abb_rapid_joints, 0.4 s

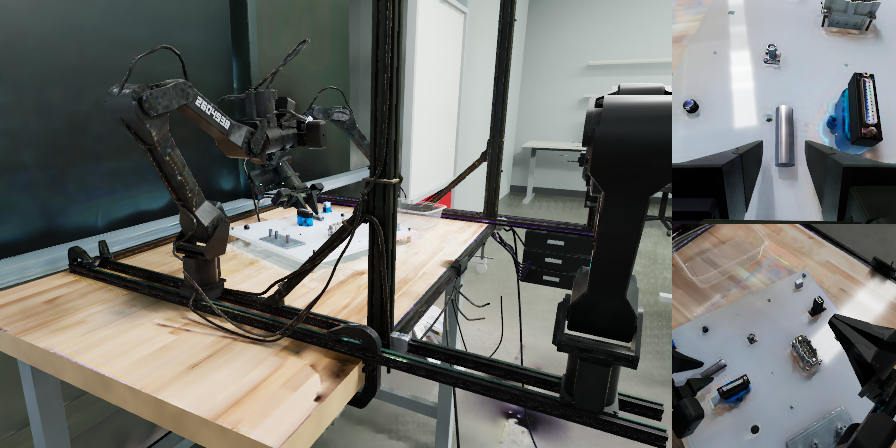R joints -34 133 95 -74 -43 58, 362 -100 52, 15 72 -67, 98 -20 0, 32. Camera 1508 627 375, -84 -47 -26, -49 87 0
MoveAbsJ [-34.0,133.3,95.1,-74.3,-43.4,58.4], vmax, fine, tool0;
g_MoveTo 32.5;

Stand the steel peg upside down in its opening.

MoveAbsJ [-34.0,134.3,94.6,-73.0,-43.4,58.6], vmax, fine, tool0;
g_MoveTo 33.6;
